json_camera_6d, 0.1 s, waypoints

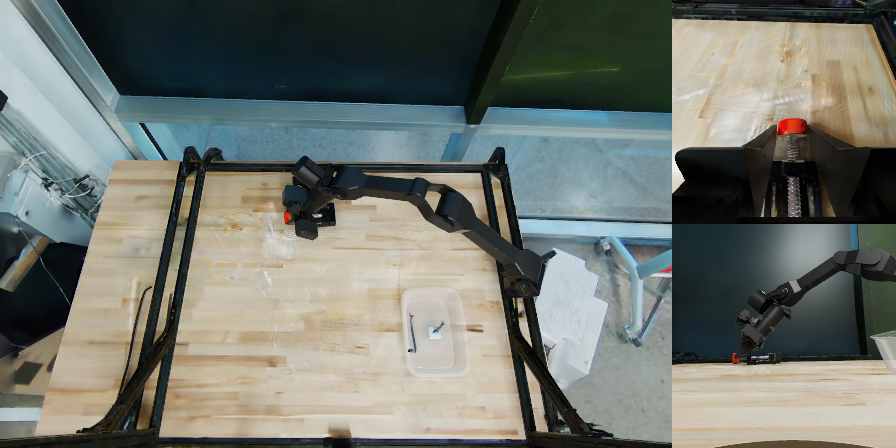R -129 -20 1121, -66 40 64, -10 -89 45, 33. Camera 1034, 0 -43 -90
{"arm": {"position": [-0.129, -0.020, 1.121], "rotation": [-0.747, -0.238, -0.620, -0.096, -0.886, 0.455], "gripper": 0.033}}

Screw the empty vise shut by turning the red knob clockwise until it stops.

{"arm": {"position": [-0.129, -0.018, 1.122], "rotation": [-0.738, -0.137, -0.661, -0.092, -0.950, 0.299], "gripper": 0.029}}
